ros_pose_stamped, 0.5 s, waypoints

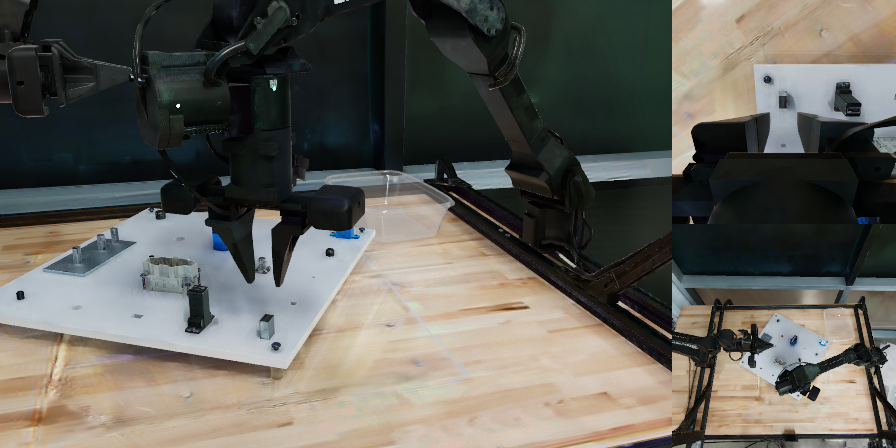R 422 154 98, 0 0 -100, 85 -52 0, 25. Camera 501 717 348, -25 -91 -33, -97 26 0
pose: {position: {x: 0.4225, y: 0.1543, z: 0.0981}, orientation: {x: -0.872, y: -0.490, z: -0.003, w: 0.001}}
gripper: {position: 0.0251}

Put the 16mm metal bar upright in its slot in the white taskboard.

pose: {position: {x: 0.4247, y: 0.1550, z: 0.1268}, orientation: {x: -0.871, y: -0.491, z: -0.005, w: 0.001}}
gripper: {position: 0.0257}
